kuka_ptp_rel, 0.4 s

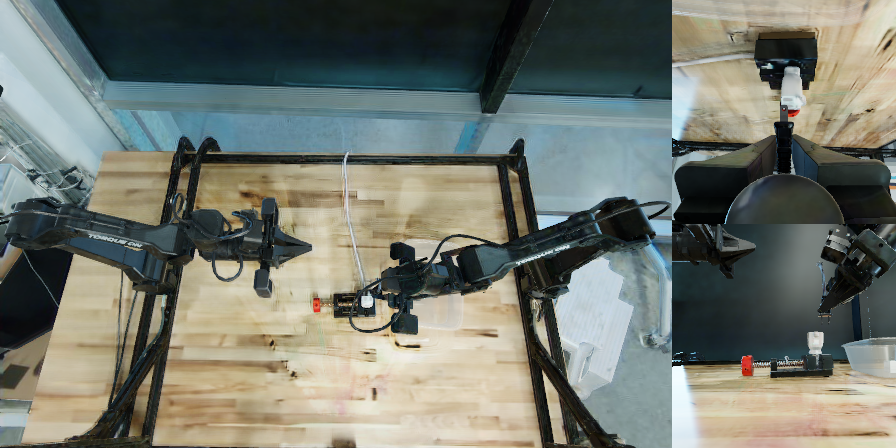R joints 12 86 51 -13 11 8, 393 50 123, 69 -5 -73, 2 100 -4, 12. Camera 477 303 1040, 1 -41 -91, -100 -2 0

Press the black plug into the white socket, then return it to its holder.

PTP_REL {A1 1.75, A2 -9.23, A3 -8.02, A4 -2.41, A5 5.00, A6 6.06}
GRIP(0.0)
